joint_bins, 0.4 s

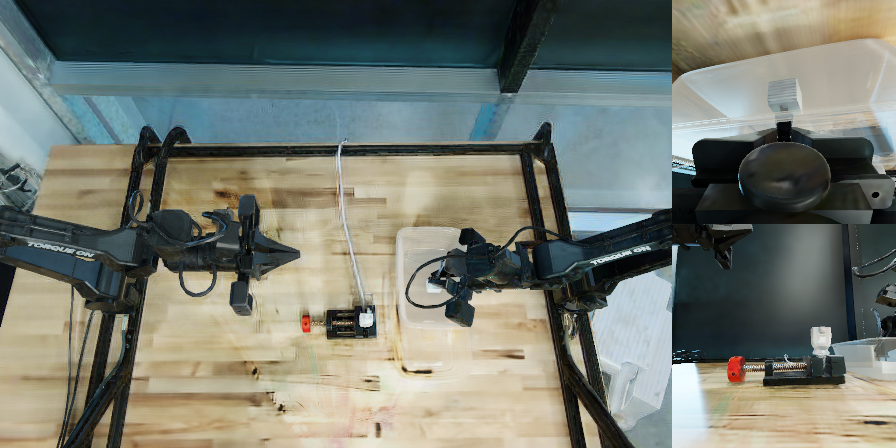R joints -1 66 14 6 10 11, 272 -34 48, 68 -19 -71, 27 96 0, 12. Camera 469 297 1031, 1 -42 -91, -100 0 -1

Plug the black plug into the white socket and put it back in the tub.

127 122 132 118 127 127 0
